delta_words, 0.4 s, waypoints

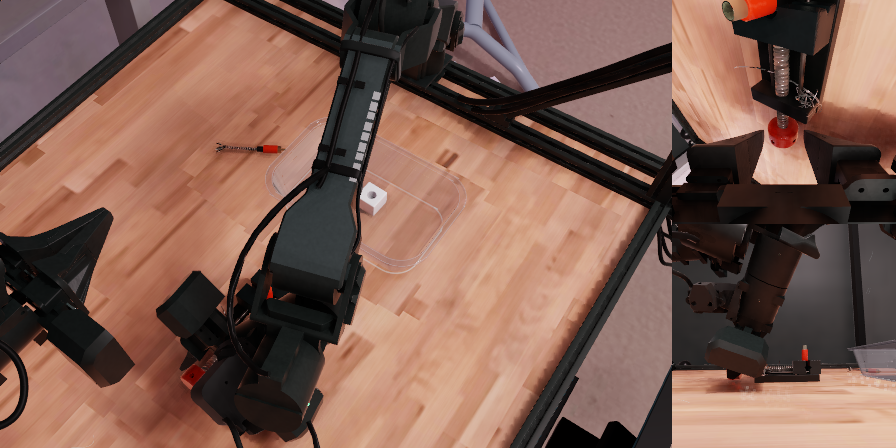R -137 711 288, -65 76 -2, 67 56 -49, 42. Camera 740, 0 83 56, 100 0 0

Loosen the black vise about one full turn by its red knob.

R left 1 down 1 away 1 tipaway 2 tipleft 2 open 1
